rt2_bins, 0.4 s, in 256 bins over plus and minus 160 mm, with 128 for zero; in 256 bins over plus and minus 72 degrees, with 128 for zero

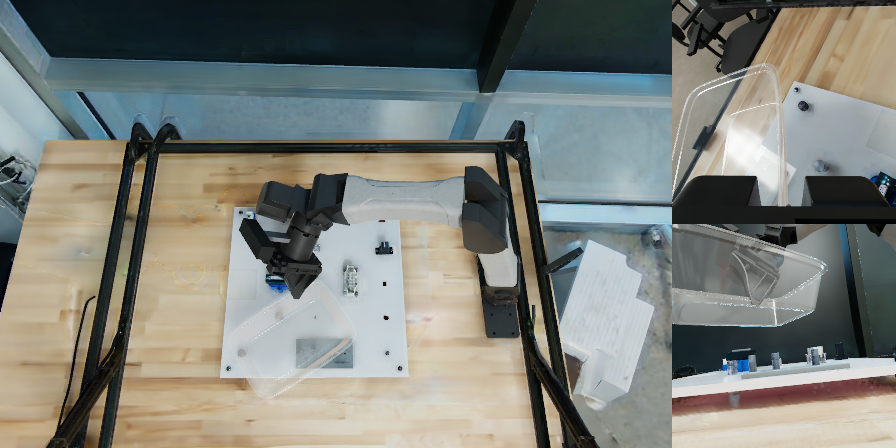R 430 35 149, 39 63 -67, 45 -76 -46, 5. Camera 367 293 1086, -1 -39 -92, -100 1 1

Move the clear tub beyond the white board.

0 162 117 129 128 128 114 255
